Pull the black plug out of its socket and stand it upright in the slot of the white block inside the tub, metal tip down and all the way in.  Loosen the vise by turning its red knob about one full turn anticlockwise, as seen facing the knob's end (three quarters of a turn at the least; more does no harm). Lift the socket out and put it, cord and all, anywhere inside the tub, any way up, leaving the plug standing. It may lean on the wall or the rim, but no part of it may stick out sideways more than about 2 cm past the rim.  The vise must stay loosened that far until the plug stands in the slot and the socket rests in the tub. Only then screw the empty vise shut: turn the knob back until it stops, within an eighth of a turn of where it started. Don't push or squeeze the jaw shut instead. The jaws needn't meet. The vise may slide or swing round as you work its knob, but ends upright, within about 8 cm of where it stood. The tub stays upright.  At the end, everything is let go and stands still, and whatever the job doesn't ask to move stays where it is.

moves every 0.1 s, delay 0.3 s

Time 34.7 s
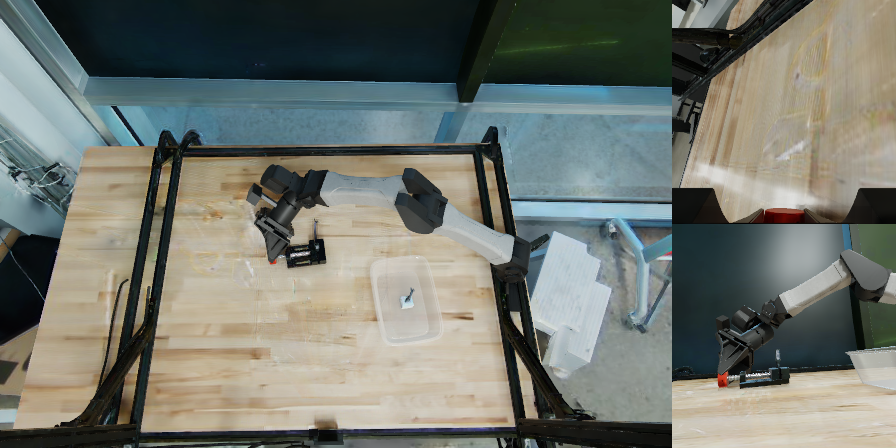C566 R459764340437544436488575564031

R508502490489496495509
R508509492495497494500
R508506495501496496500
R509504496506495497500
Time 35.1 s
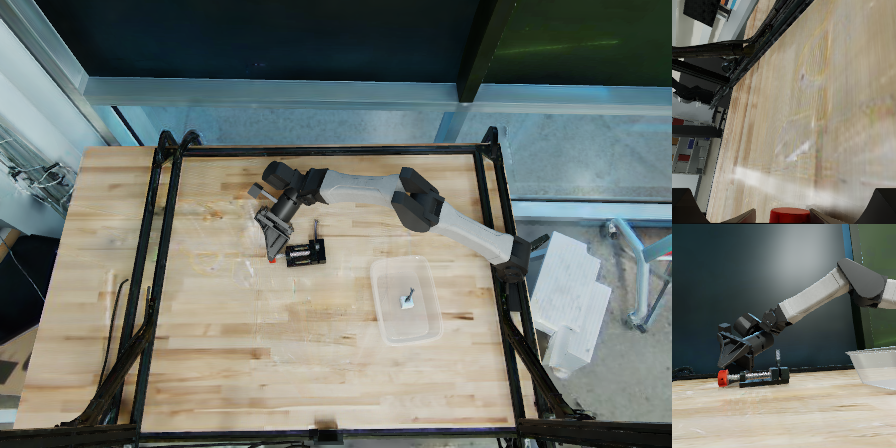C566 R459762339437537431489583554042

R505499499512496500507
R501495502518496504507
R499494503521498506507
R499493502523500507500
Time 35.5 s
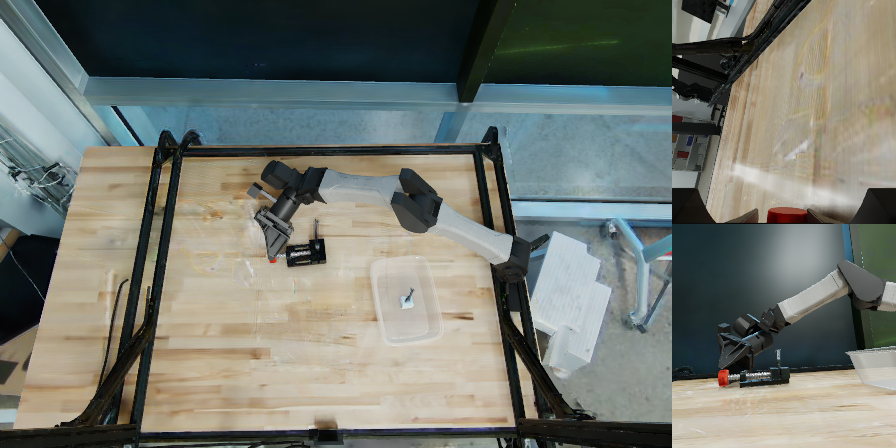C566 R459762340439539431487581558044

R502494498524501506505
R502490496525502507500
R499486497527501509500
R498487498528501509500
